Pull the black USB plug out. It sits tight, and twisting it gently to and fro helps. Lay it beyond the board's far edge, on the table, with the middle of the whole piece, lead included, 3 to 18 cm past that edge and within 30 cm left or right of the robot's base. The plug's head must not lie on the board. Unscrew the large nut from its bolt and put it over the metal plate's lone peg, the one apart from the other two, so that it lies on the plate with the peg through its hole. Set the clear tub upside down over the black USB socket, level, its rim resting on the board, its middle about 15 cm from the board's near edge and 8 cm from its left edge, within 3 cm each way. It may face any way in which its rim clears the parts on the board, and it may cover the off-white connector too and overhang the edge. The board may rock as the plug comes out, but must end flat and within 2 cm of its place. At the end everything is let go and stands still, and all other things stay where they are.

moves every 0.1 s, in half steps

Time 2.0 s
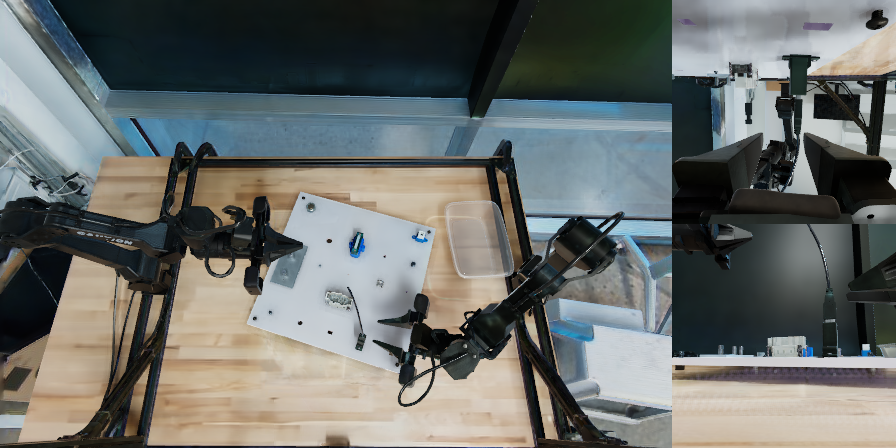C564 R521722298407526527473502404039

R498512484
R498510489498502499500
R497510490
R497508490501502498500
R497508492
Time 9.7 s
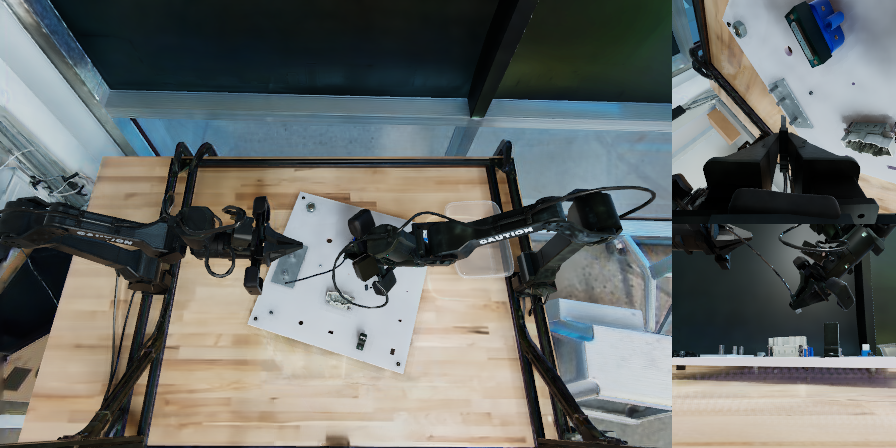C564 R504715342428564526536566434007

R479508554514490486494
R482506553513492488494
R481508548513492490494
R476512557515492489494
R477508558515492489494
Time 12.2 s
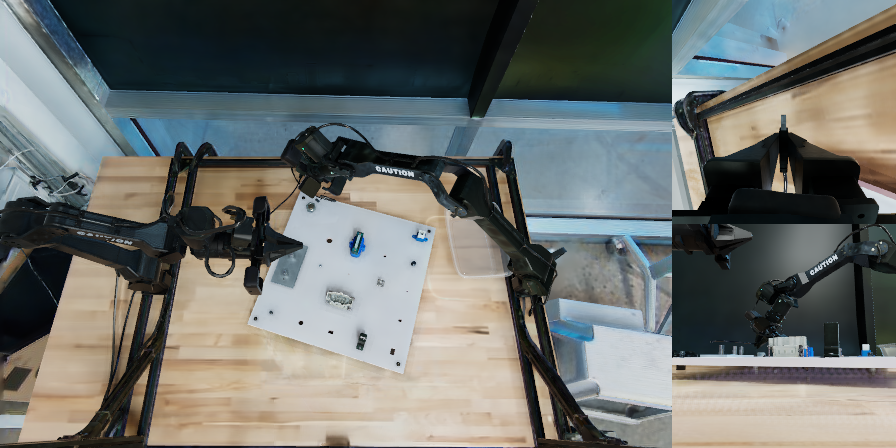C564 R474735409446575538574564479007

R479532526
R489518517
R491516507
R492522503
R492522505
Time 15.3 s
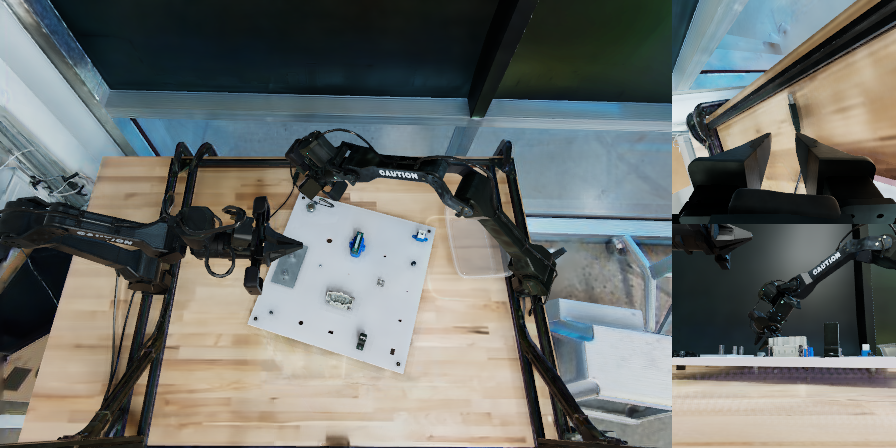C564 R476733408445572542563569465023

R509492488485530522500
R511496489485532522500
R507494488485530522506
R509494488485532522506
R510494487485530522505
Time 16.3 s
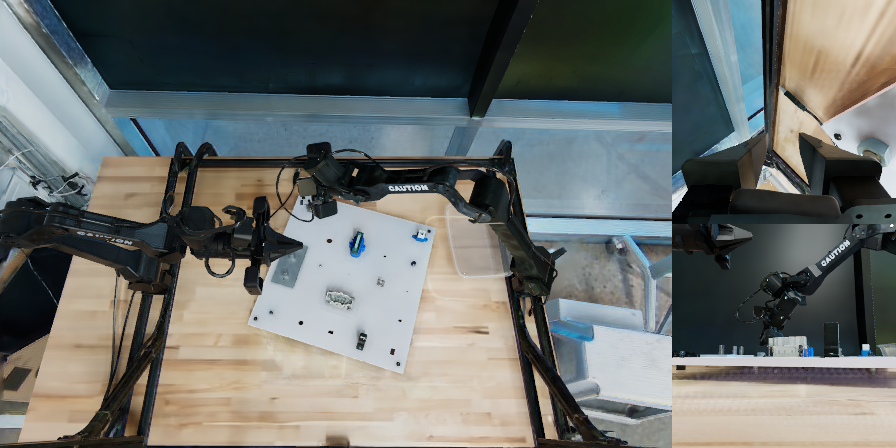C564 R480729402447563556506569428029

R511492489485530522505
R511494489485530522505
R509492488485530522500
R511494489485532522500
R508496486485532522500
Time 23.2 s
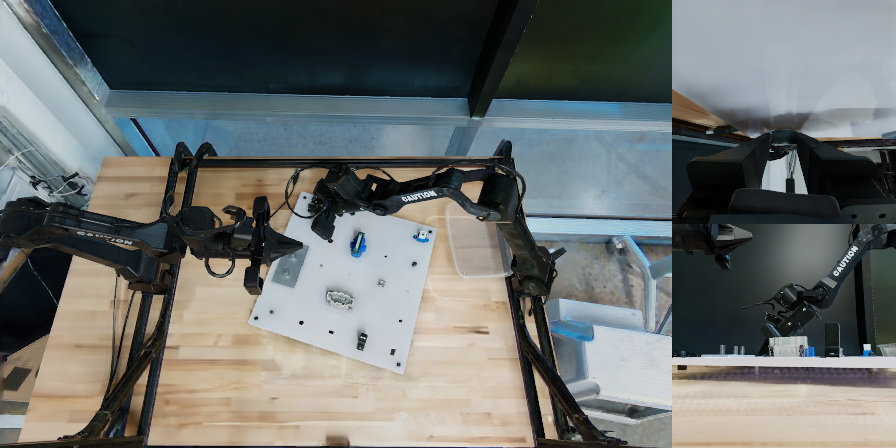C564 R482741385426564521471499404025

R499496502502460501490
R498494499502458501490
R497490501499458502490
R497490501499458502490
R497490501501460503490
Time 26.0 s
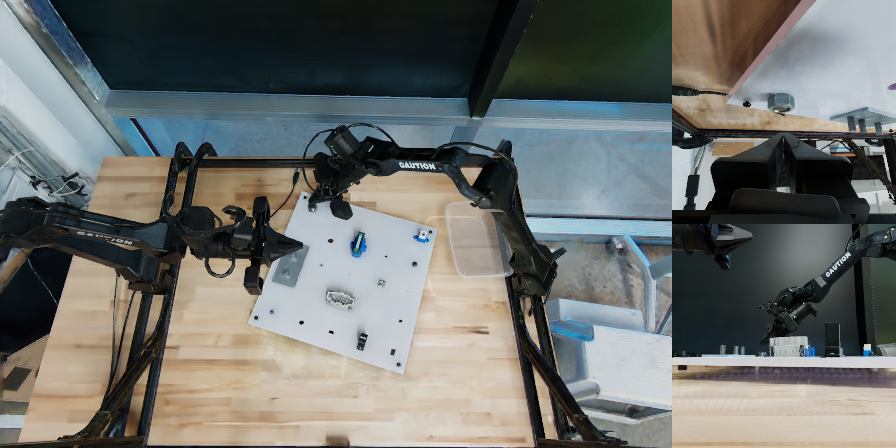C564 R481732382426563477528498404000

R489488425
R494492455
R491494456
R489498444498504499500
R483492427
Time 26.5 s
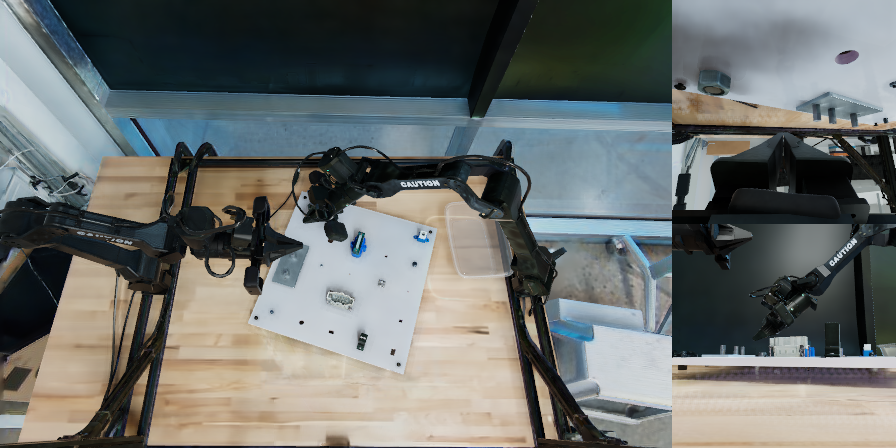C564 R478730366426563478526497404000

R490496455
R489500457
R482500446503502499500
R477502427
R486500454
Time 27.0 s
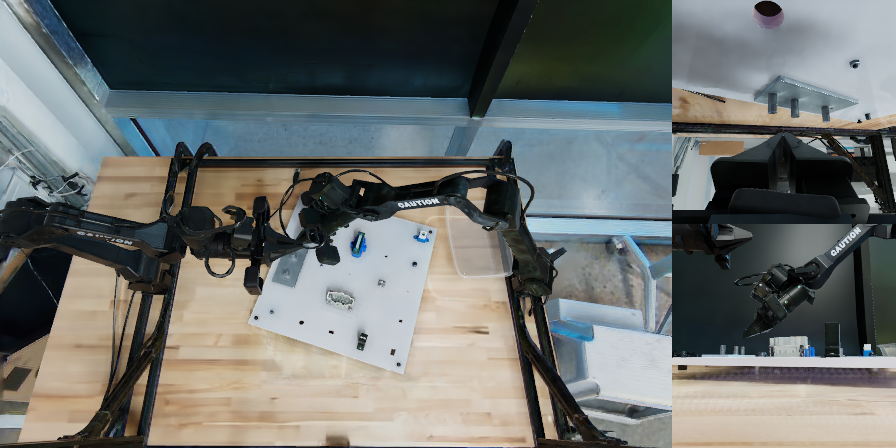C564 R474729352426564479526498403000

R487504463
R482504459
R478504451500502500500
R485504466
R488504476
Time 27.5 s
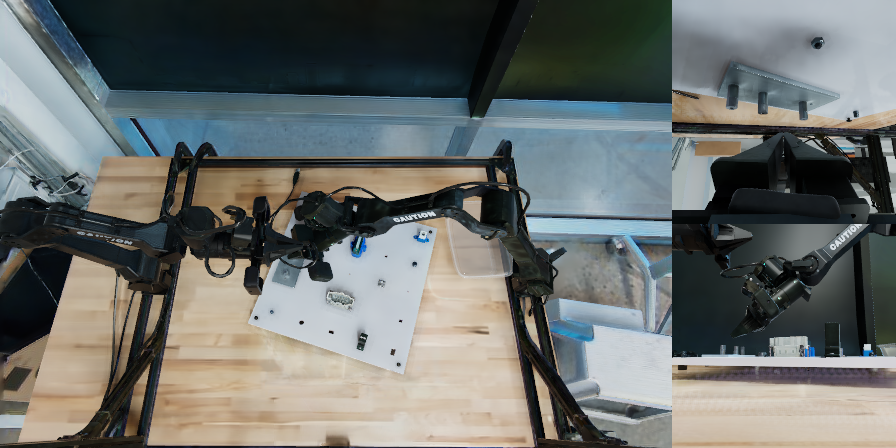C564 R470730344426564480524499403000

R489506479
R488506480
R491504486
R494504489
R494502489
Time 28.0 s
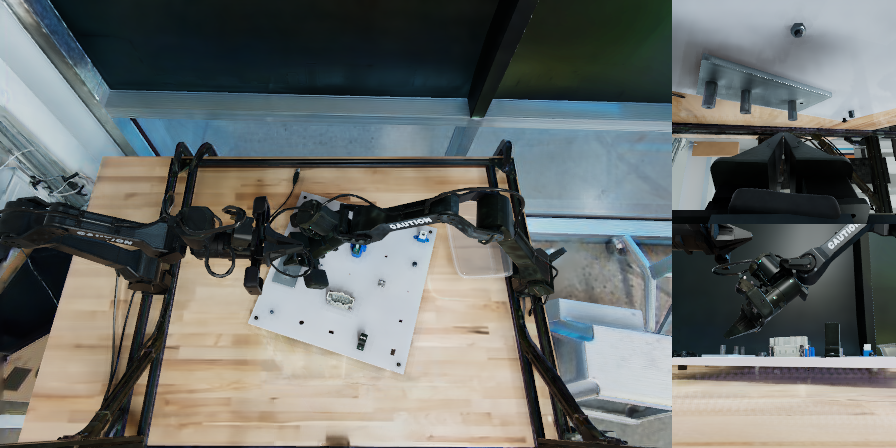C564 R468731340426564481524499403000

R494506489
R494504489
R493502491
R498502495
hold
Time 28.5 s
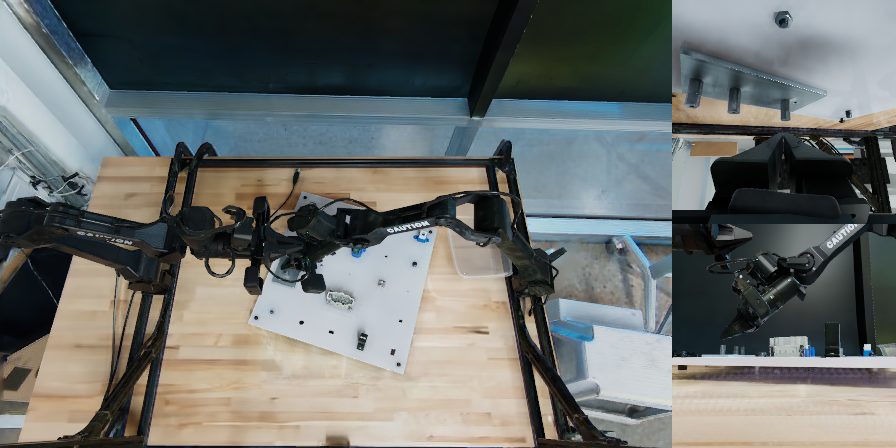C564 R467731338426564480525499403000

hold
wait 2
R517490522500506500522
R535478542500512500522
R535474544499514502517
R533472543500512500523
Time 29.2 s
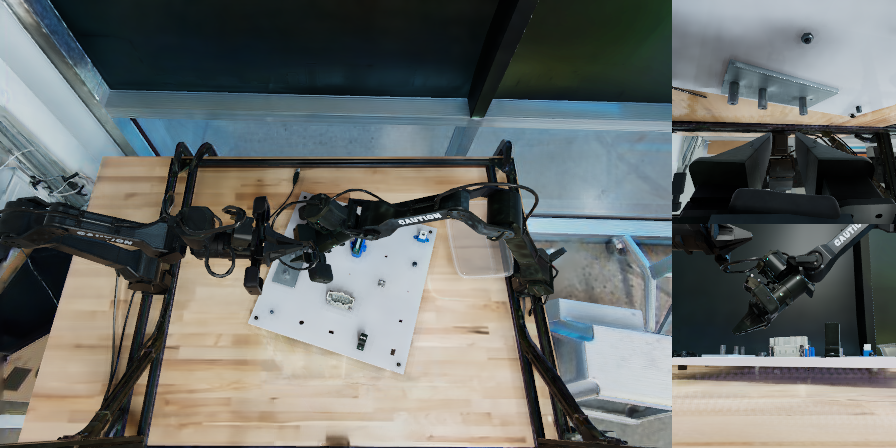C564 R472728345424564486517499402026

R536470546500512500521
R531474547500512500512
R532468551500514500500
R534458561500516500500
R537448570500518500500
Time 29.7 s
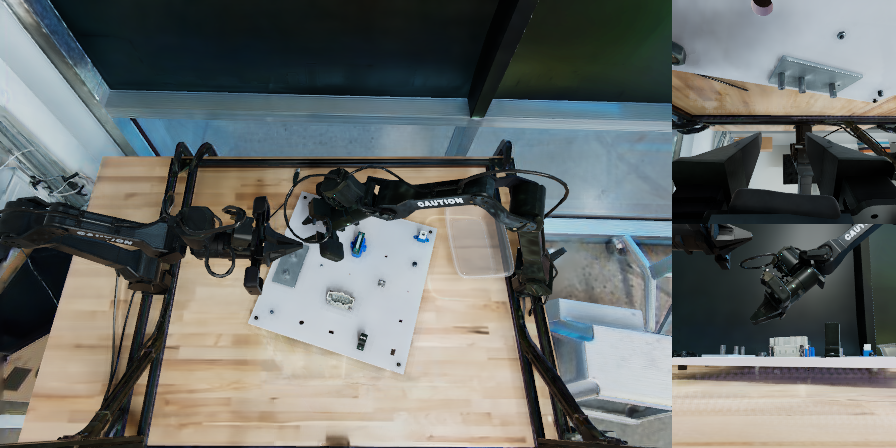C564 R481718358423564495505499400042

R534448571500518500500
R521470540500510500500
R505488515
hold
hold
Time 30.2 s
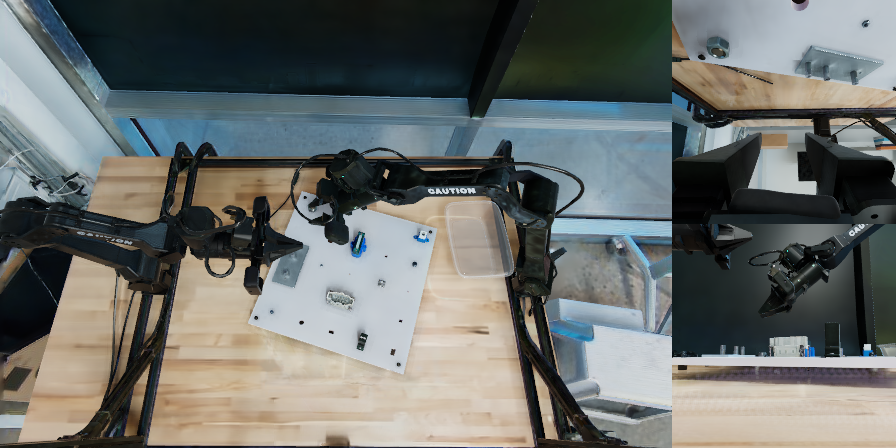C564 R484713365423564500499499400042

hold
hold
R498518521500490500500
R497540542500480500500
R496546548500478500500
R495544545500478500500
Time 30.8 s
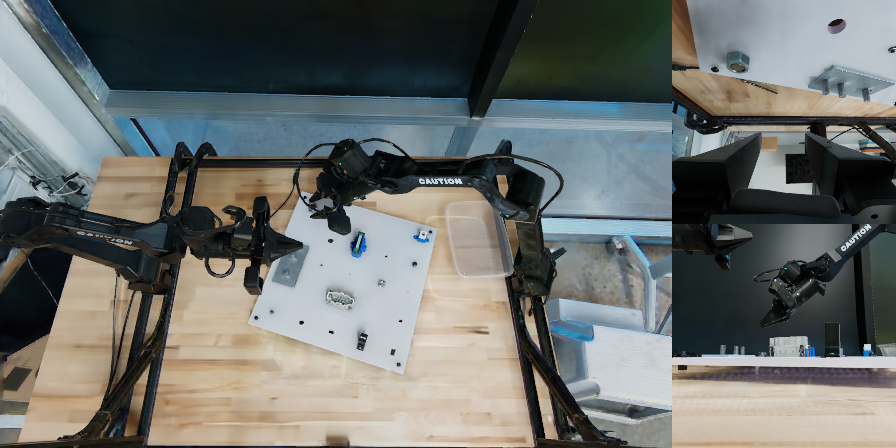C564 R483720373423563491510498401042

R494548547500476500500
R497548546500478500500
R498546538500484500500
R497540531500488500500
R497538525500490500500
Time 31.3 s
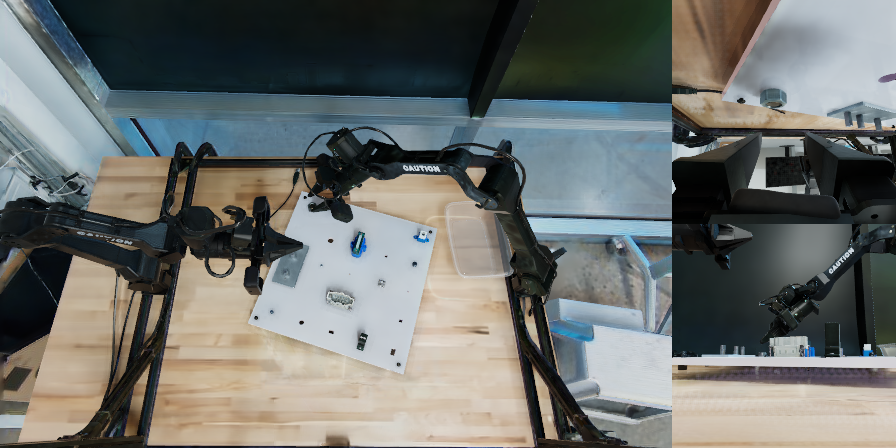C564 R483732383425563479525497403042

R498528521500492500500
R498524510500494500495
R500522504500498500495
R499518502
R500512500
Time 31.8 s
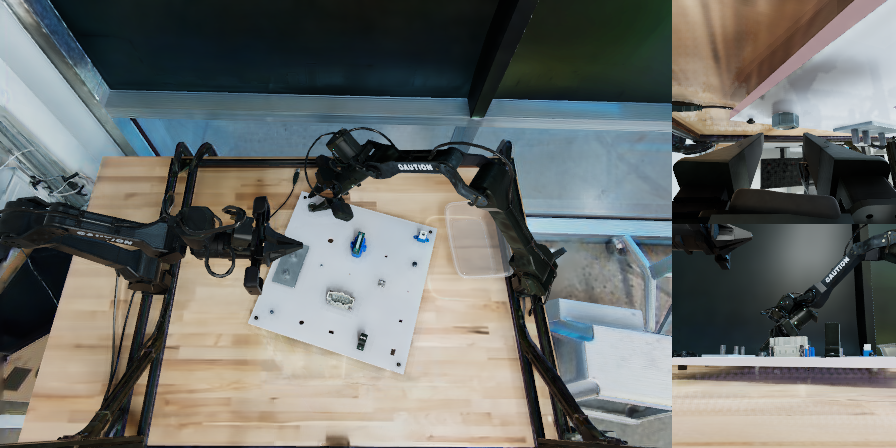C564 R482737385426563477528498404038

R501512498
R501512498
R501514503
R500516500
R501514498
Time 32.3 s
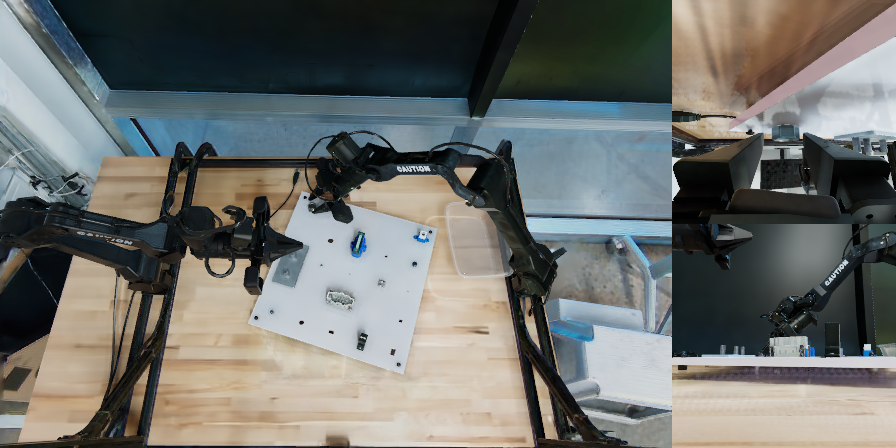C564 R482740385426563477528497404038

R501508498
R501504498
R501502496
hold
hold
R502502501501500498463
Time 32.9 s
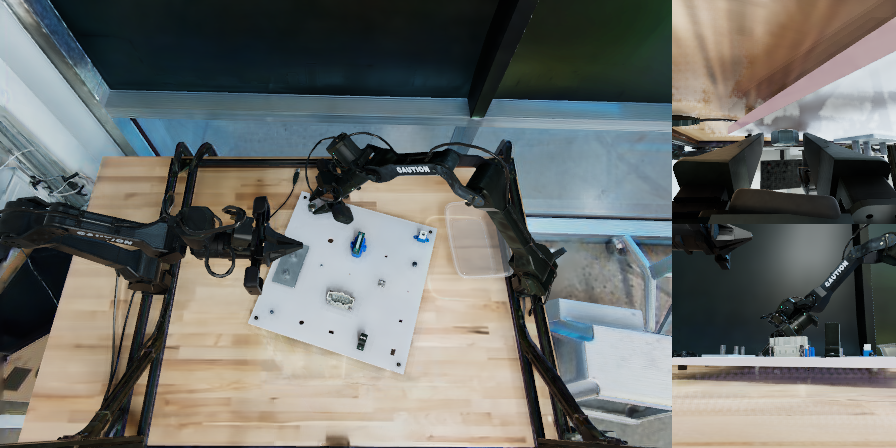C564 R483741385426563476528497404032

R500500500501500498463
R499498502500500500475
R499500502500500500475
R500502500500500500475
R500500500
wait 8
R500498500500492500490
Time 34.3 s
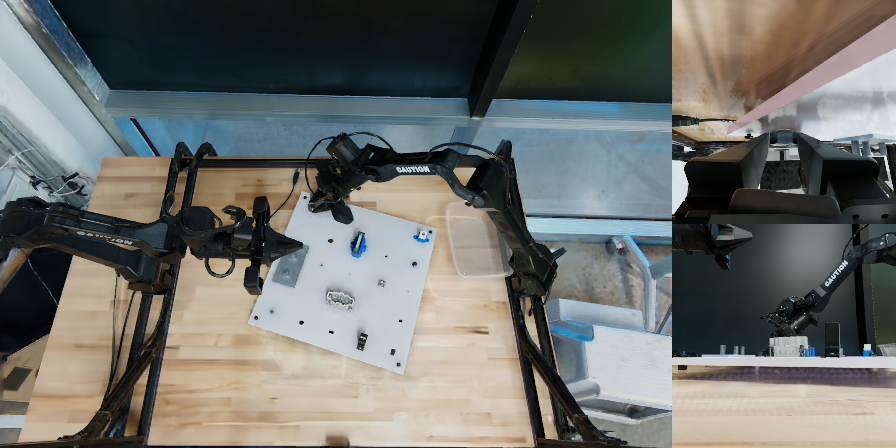C564 R483741385426563476529497404027

R499494497500484500490
R501492498500482500490
R500486500500484500490
R500488500500486500490
R500484500499492502490
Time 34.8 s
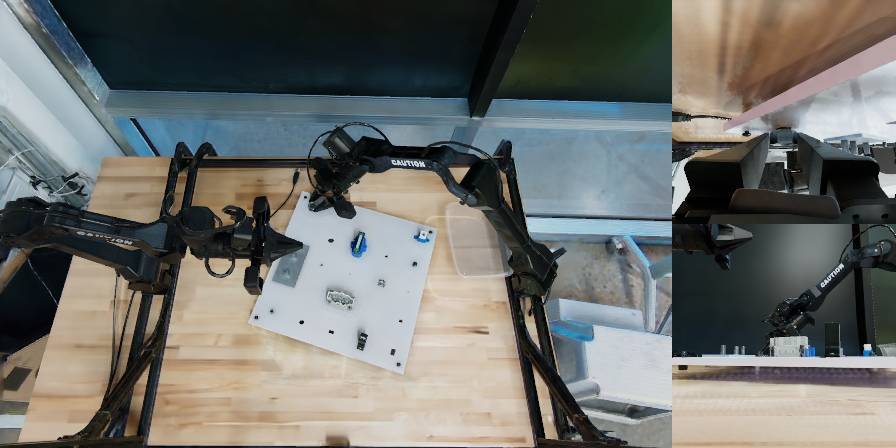C564 R483739385431564466541497409027

R500482500
R498484499
R499492497
R500492500
R500488500
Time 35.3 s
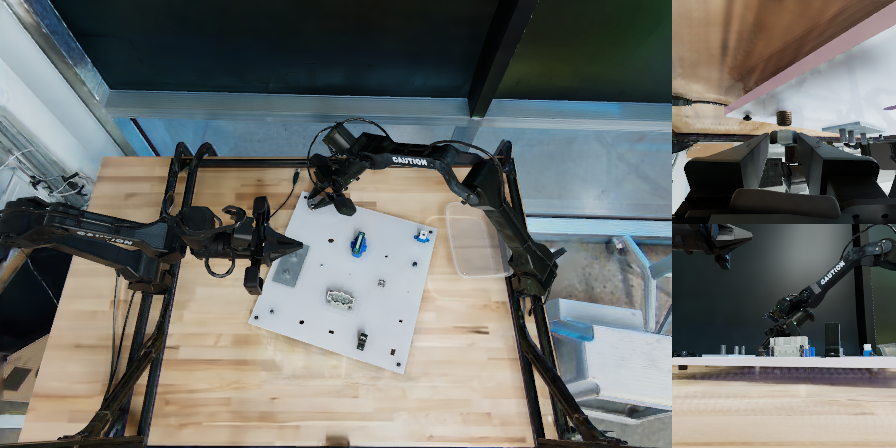C564 R483736385430563466542497409027

R502488501
R500492500
R500490500
R500488500
R501490498
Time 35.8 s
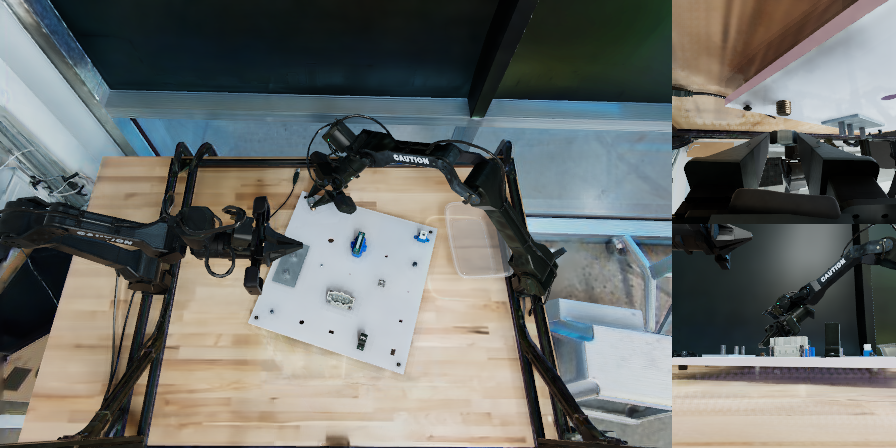C564 R483733385430563466542497409027

R500490500
R501496503
hold
hold
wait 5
R496496471500506500490
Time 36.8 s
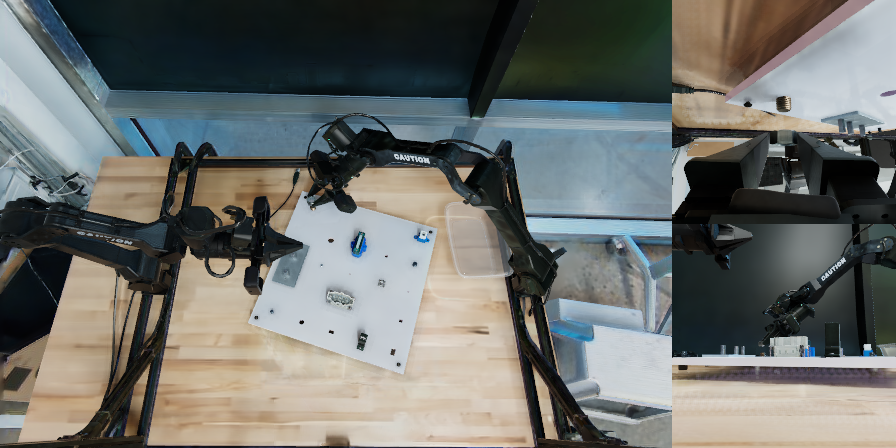C564 R483732384430563466541497409027

R491490441500510500490
R487488424500512500490
R491492456502508501490
R491494458500508500490
R487494446500510500490
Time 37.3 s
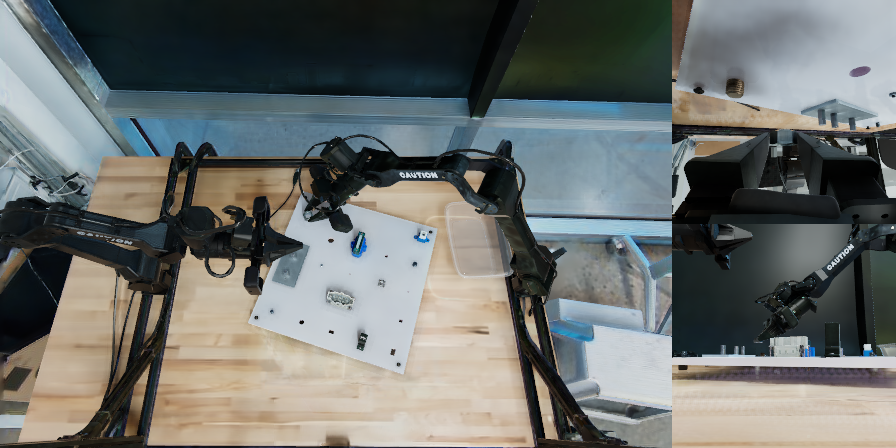C564 R480730370427563473533498406027

R483494427500510500490
R490496453
R488498459500506500490
R482500448500506500490
R475498426500506500490
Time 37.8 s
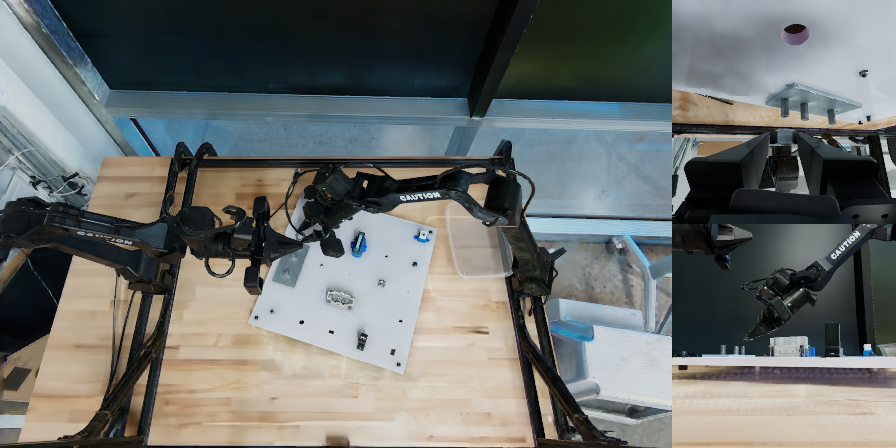C564 R476729356426564477528498404027

R484498457
R485502462500504500490
R482504459
R478504451500502500490
R485504466
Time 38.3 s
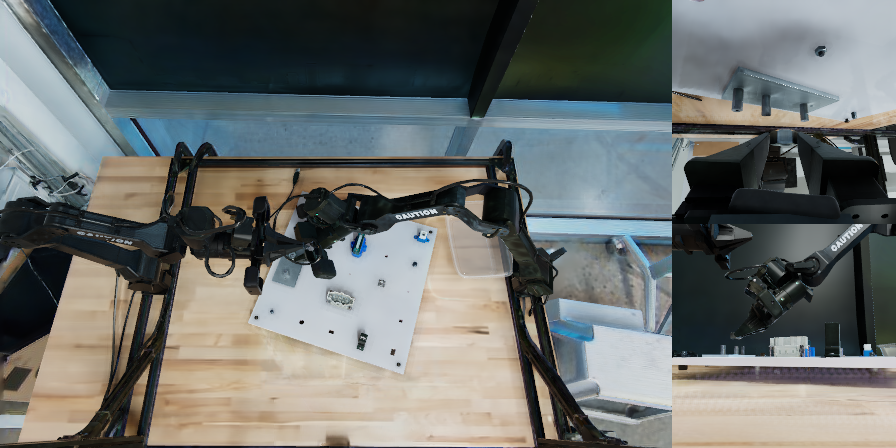C564 R472730345426564479526498403027

R486502475
R486504480
R488504480
R489502483
R491502486
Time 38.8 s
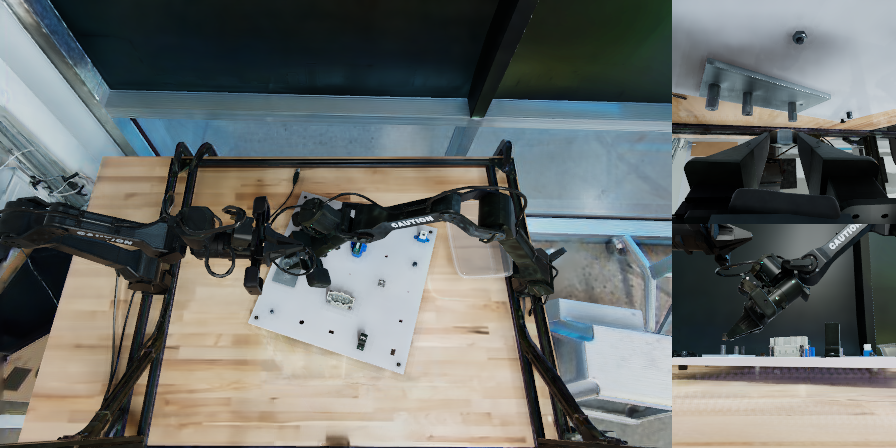C564 R469731340426564480525499403027

R494502489
R493502491
R493500491
R493502491
R497500492
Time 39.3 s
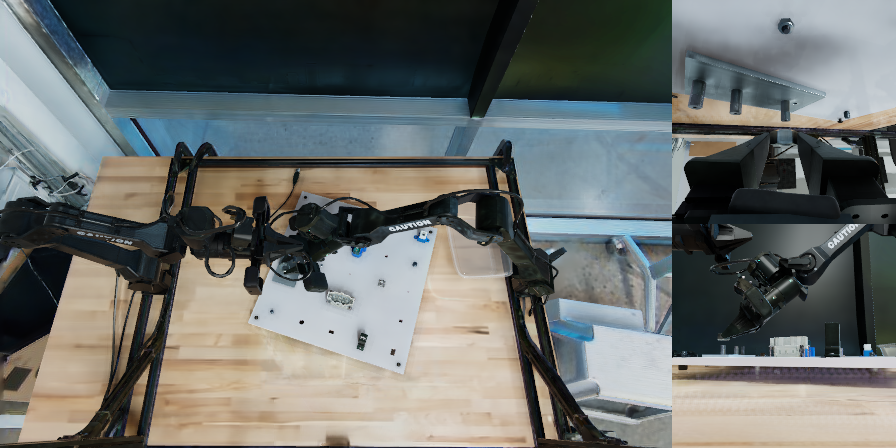C564 R468731338426564480526499403027

hold
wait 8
R499504502
R497512501
R497510501
R500512500
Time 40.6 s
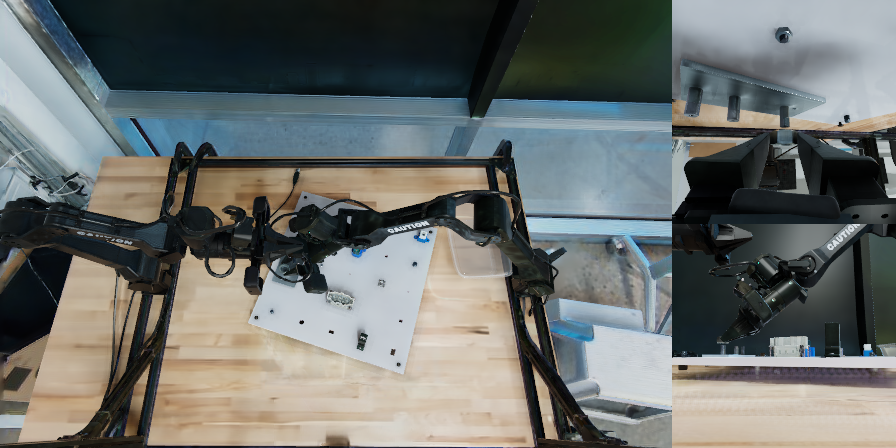C564 R467733338426564480525499403027

R500512500
R500512500
R500514500
R500512500
R500512500
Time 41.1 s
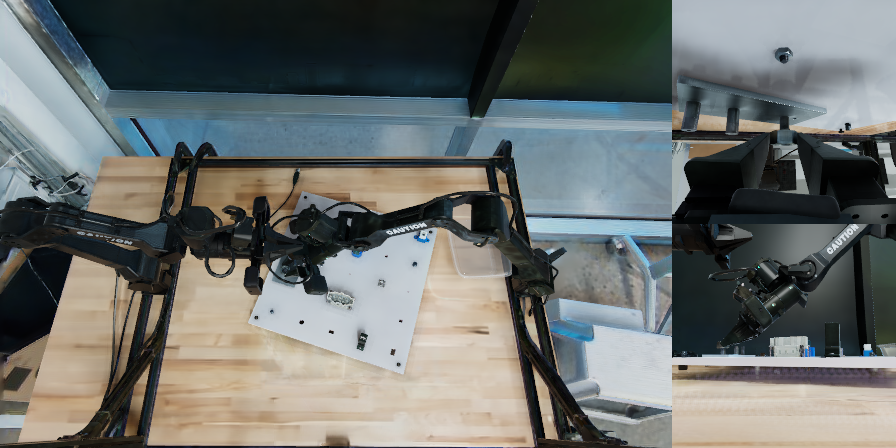C564 R468736338426564480525499403027

R498510499
R498512499
R500512500
R501510498
R500510500
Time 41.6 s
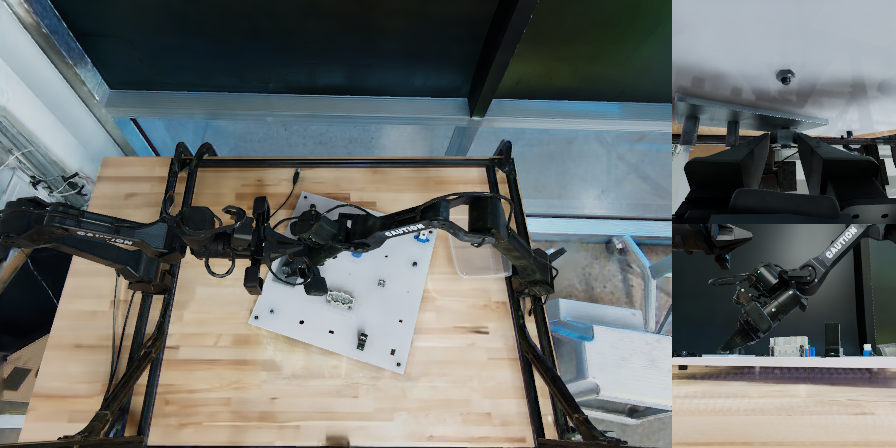C564 R467738338426564480525499403027

R501512498
R500508500
hold
hold
hold
R501504498
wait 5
R500500500500500500514
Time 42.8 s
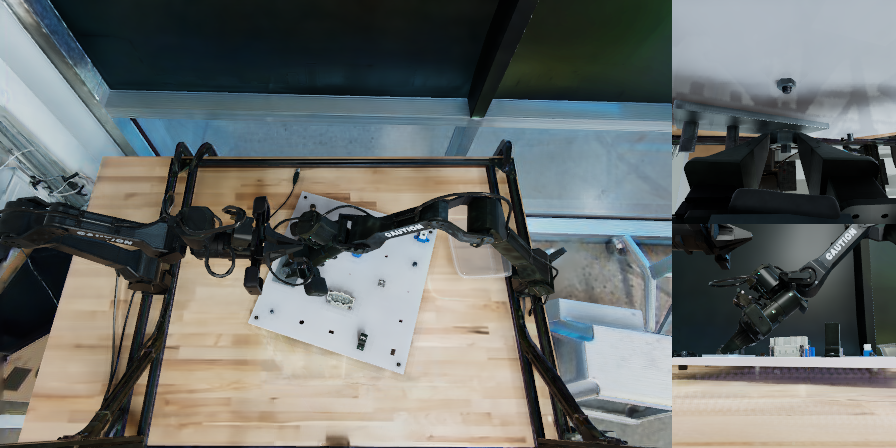C564 R467739338425564480525499403027

R500498500500500500510
R500500500500500500508
hold
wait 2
R504496501
R506496500
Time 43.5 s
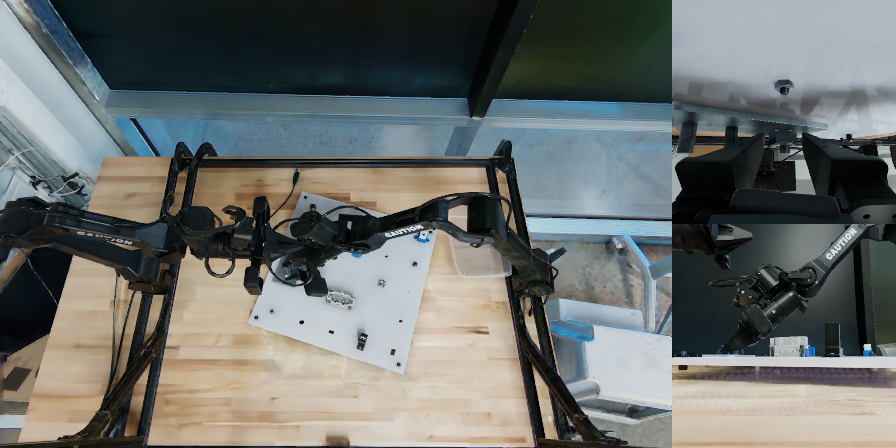C564 R468739338426564480525499403036

R535472509
R561444515
R571442511506504496500
R567458505513508490500
R559472497513508490500
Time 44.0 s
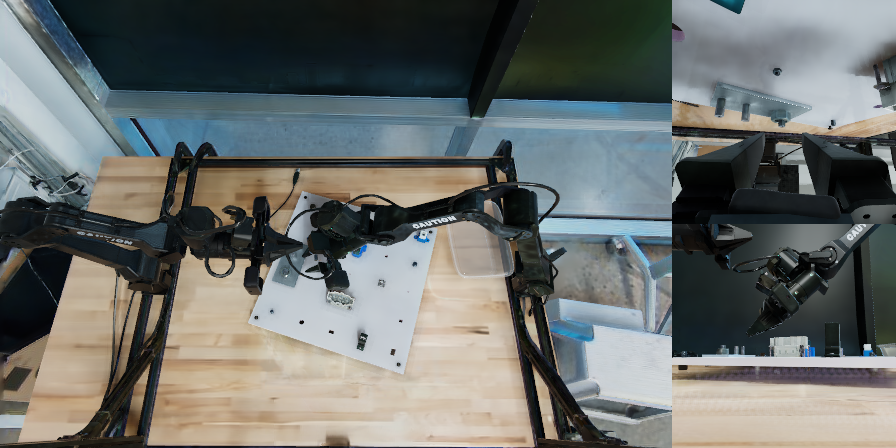C564 R482729340428568485522502403036

R562474496513508488500
R566476496517510485500
R562476494517512485500
R564478495516512487500
R569476495518512486500
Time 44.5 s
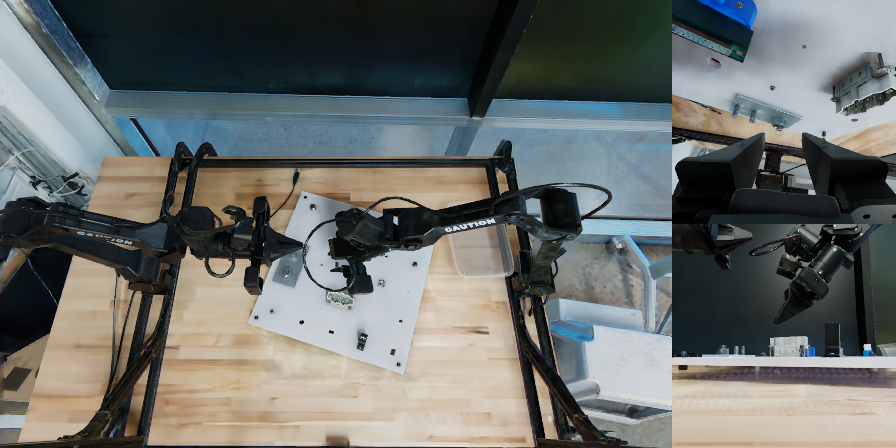C564 R498723338436577501515514402036

R562478494518510486500
R562478494516510487500
R569480495517512485500
R564482495516512487500
R566486496518512486500
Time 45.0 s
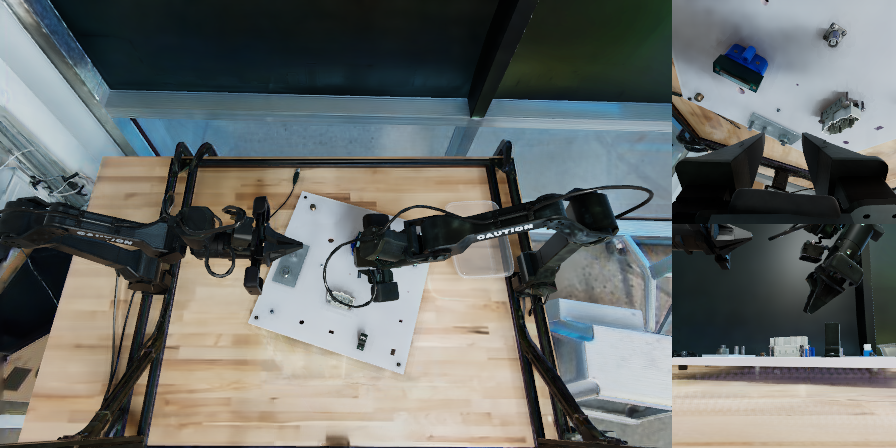C564 R514718337448583519509528404036

R571486495518512486500
R567488494516510487500
R567494494514510486500
R569496493517510485500
R569498495516510487500
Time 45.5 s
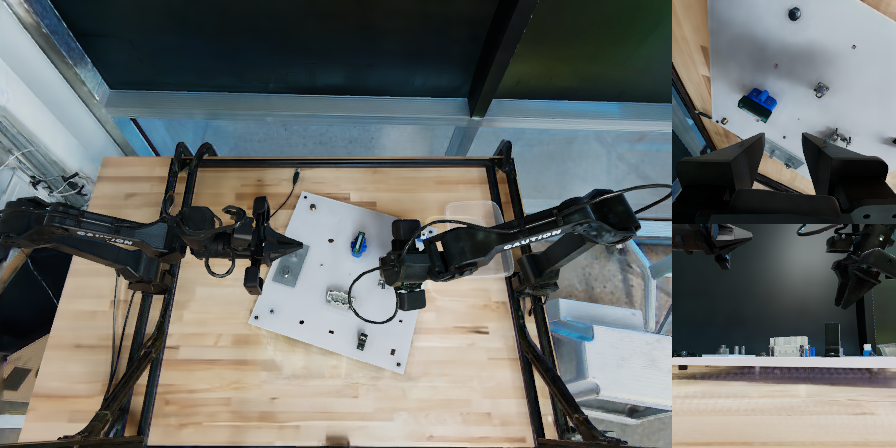C564 R531716335461585536505541409036

R567500494516510487500
R571502495516512487500
R569504493516510487500
R571510495515510489500
R571512493515510489500
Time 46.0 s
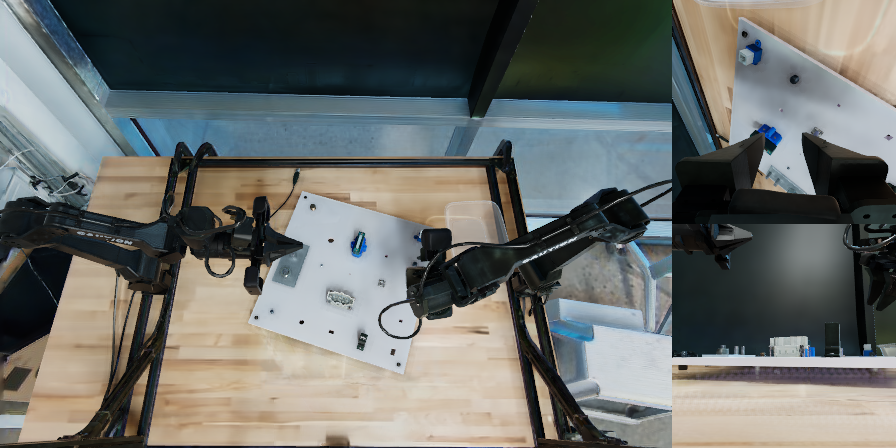C564 R548717334474582551503553415036

R571512495516510487500
R571512495516510487500
R573514494516510487500
R573516494516510487500
R571516493513510488500
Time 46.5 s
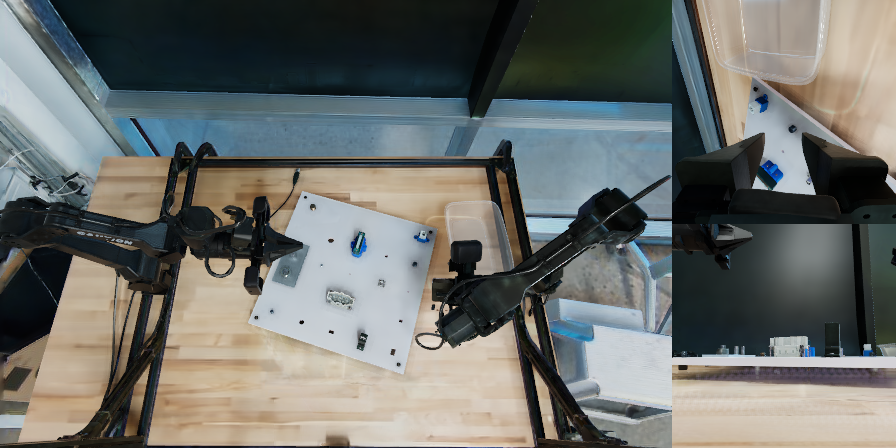C564 R566720332488576563502564423036

R572518496513510488500
R566516496513510488500
R545510496509506493500
R533514498503504497500
R530516499
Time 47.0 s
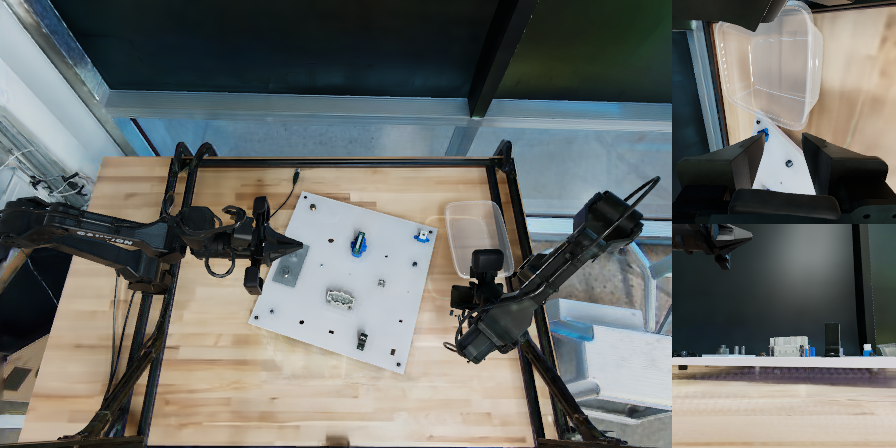C564 R579724331497571570503570429036

R529516498501502498500
R524512499
R520510499
R516510498
R513508499
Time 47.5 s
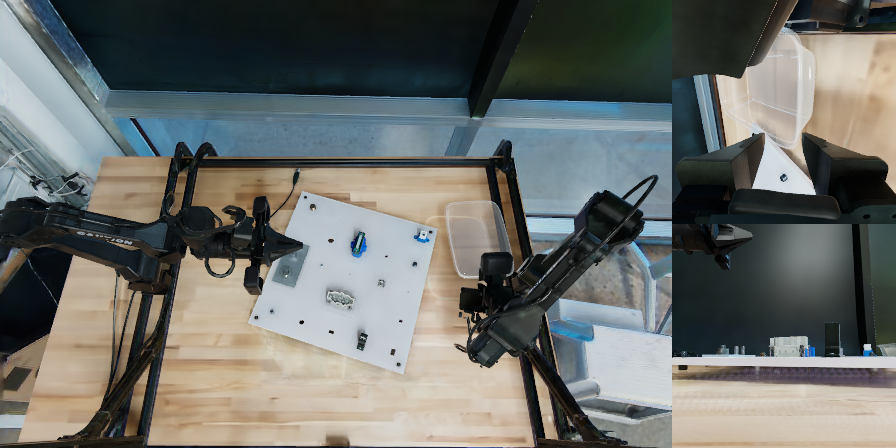C564 R584727331498571570503570429036

R511506500502502501500
R511506500
R511506498
R511506500
R506504500
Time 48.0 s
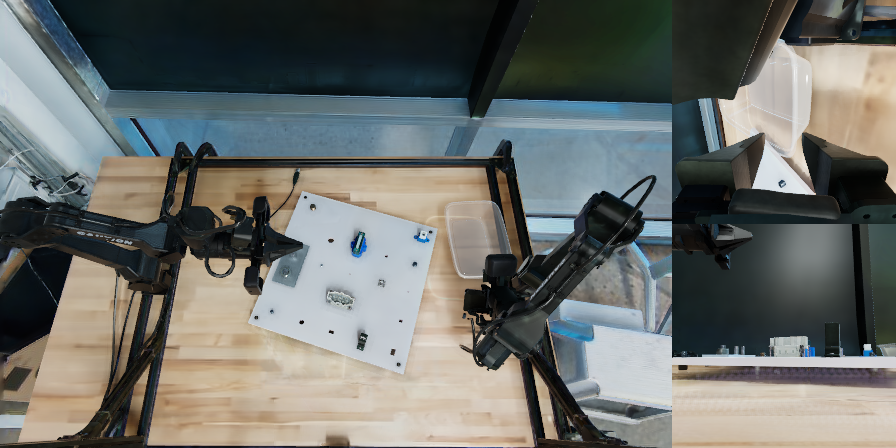C564 R587728331498570571503571430036

hold
hold
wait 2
R499512504
R496524509
R498526512
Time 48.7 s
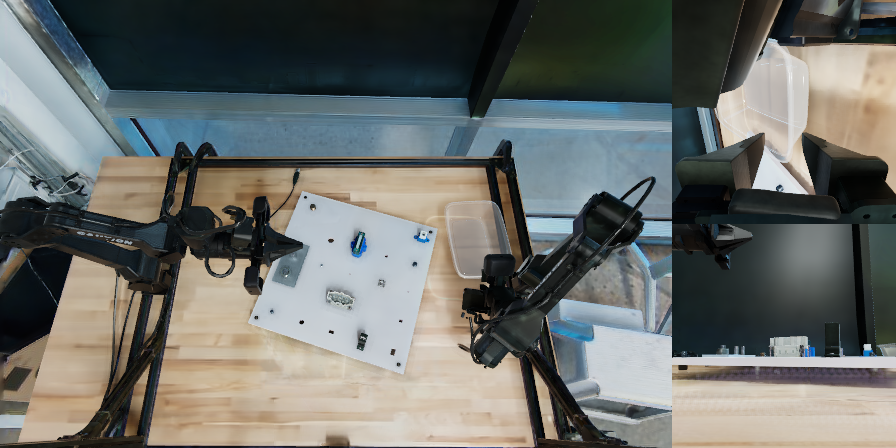C564 R587731332498571571502571429036

R498514506
R499510504499500497495
R499512504499500497495
R498514506
R500512506
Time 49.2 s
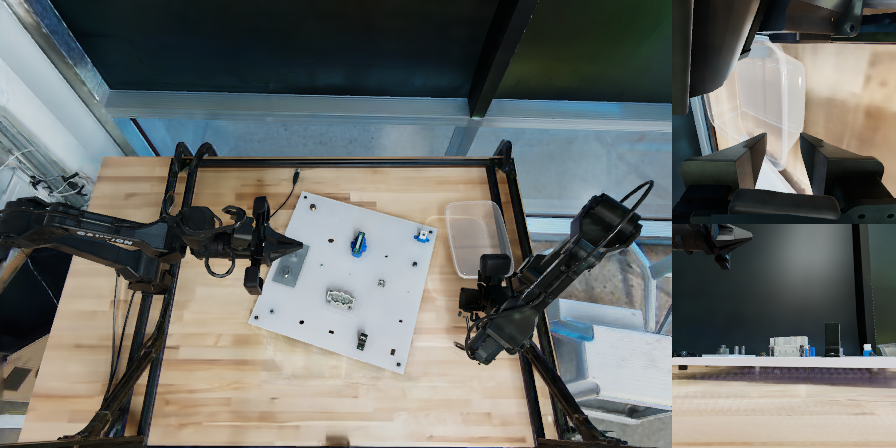C564 R586734333499571570503570429031

R500510506
R499512504
R499510504
R499504502500502500495
R499500502500500500495
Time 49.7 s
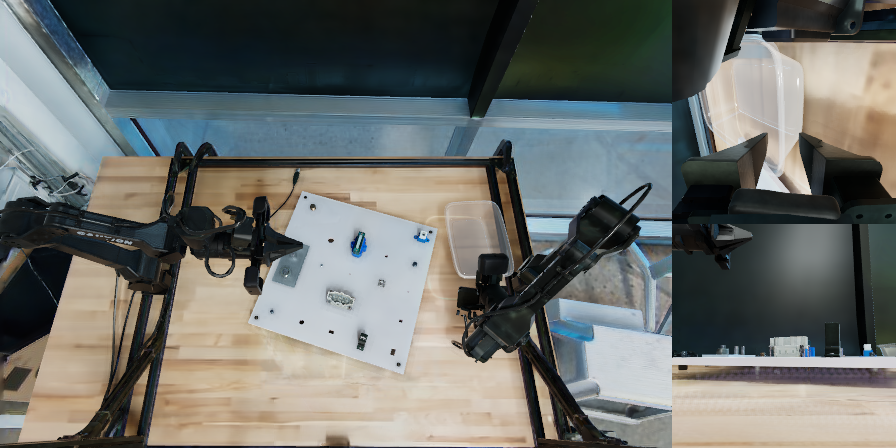C564 R586736334499571570502570429029

hold
hold
hold
hold
R500500500500500500474
R500500500500500500474
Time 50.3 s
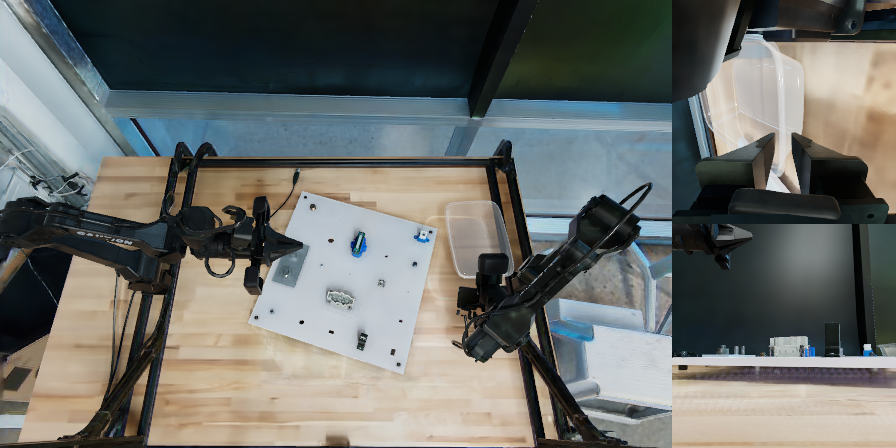C564 R586736334499571570503570429011

R501500498500500500486
R500500500500500500495
R500500500500500500495
R500500500500500500495
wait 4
R477468525495504507495
R455434549490508513495
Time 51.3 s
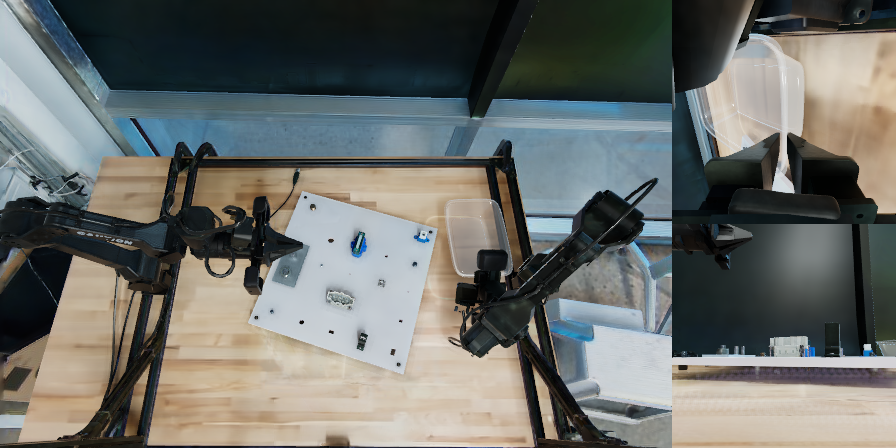C564 R583732337498573568499568427006

R452418552492508516495
R454420540492506514495
R458424525487508523495
R462426515482512529495
R464430503481514533495
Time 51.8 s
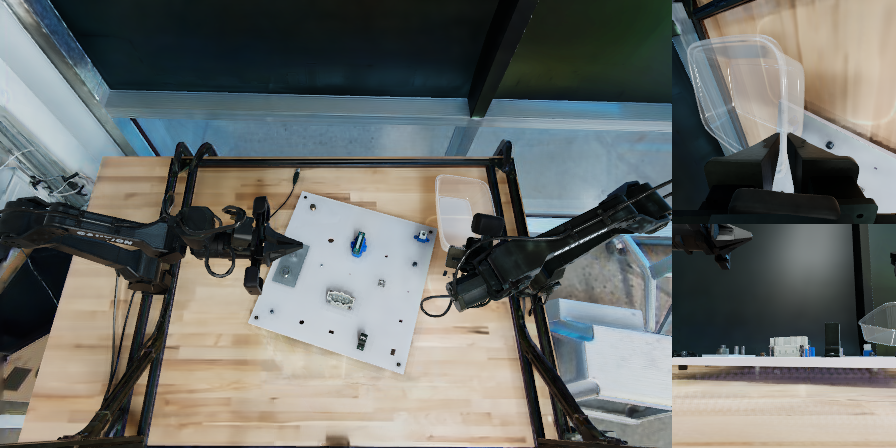C564 R572713344489579560480557421006

R465432495479514532495
R466434487479514532495
R466436482479516532495
R466440476481516533495
R463440473481516533495
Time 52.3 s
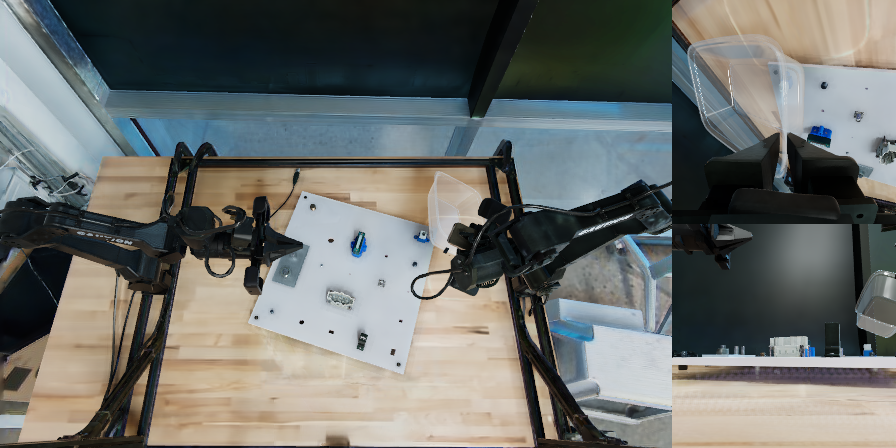C564 R563697340473583548457534417006

R460444471479514532495
R457444473479514532495
R453448471479514532495
R449448471479516532495
R446452473479516532495
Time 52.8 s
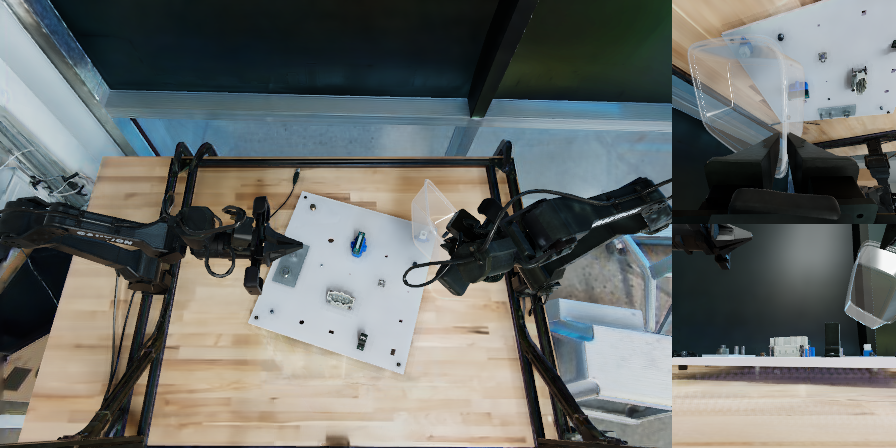C564 R552684334455581538440505420006

R444452474481516533495
R441456475481514533495
R440458477479514532495
R440462477479514532495
R440464477479516532495
